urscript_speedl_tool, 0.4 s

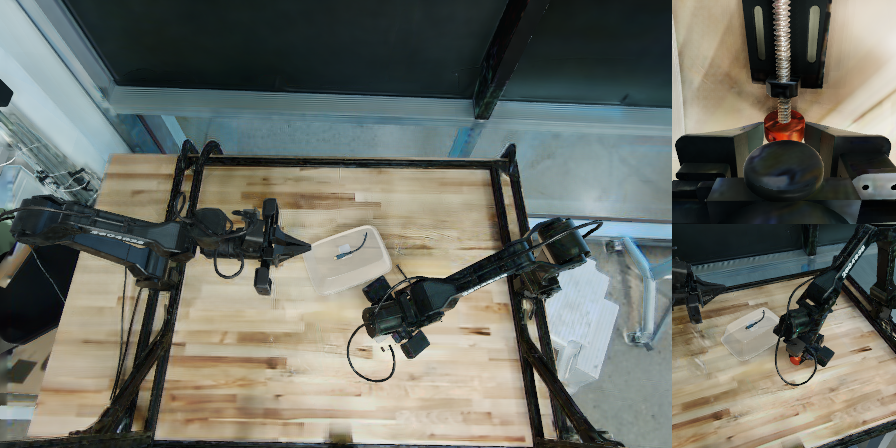R 118 997 203, -26 96 7, 56 21 -80, 34. Camera 1026, 0 91 42, 100 0 0

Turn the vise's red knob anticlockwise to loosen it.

speedl(in_tool([0.002, -0.008, 0.000, -1.22, 0.00, 0.22]), a=5)
rq_move(184)
